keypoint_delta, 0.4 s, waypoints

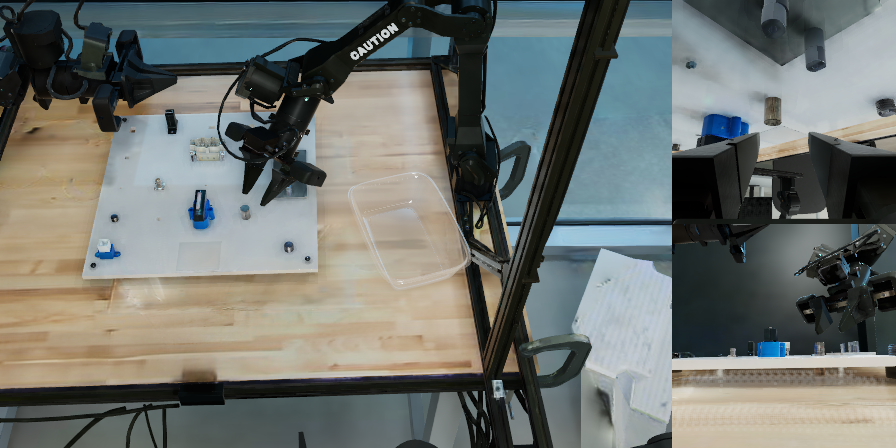R -134 940 859, -45 71 -54, 76 -1 -65, 37. Camera 1015, 0 76 64, 100 0 0

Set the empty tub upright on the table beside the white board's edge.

R621463528563555546542529520
